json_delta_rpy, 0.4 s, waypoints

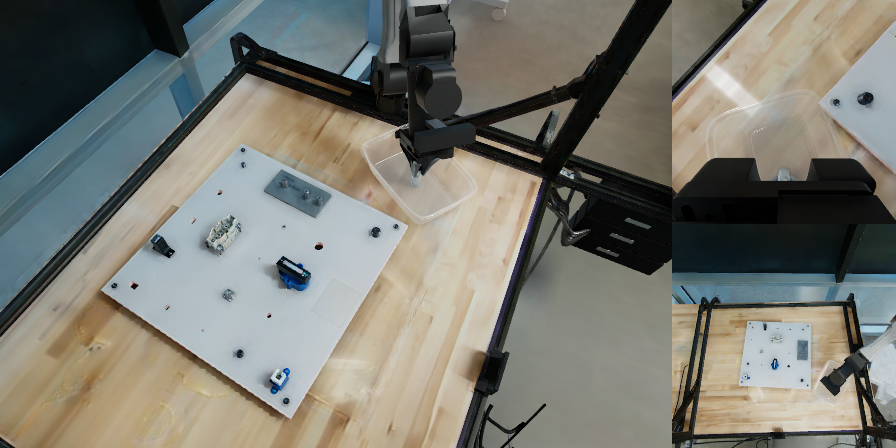R 173 129 50, 34 31 -89, 63 -78 -3, 13. Camera 733 231 712, -48 -24 -84, -45 89 0

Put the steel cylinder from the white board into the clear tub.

{"arm": {"position": {"x": 1.8, "y": -0.5, "z": 0.4}, "rotation": {"roll": -0.7, "pitch": -1.4, "yaw": -0.1}, "grip": 0.00}}
